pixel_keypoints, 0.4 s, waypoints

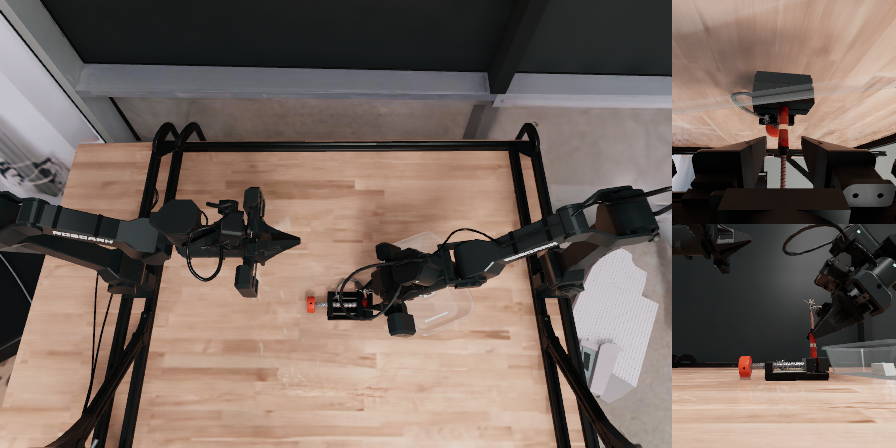R 66 155 972, -74 36 57, 11 90 -42, 36. Camera 1024, -1 -42 -91

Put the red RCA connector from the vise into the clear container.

R575589506525596504529630507
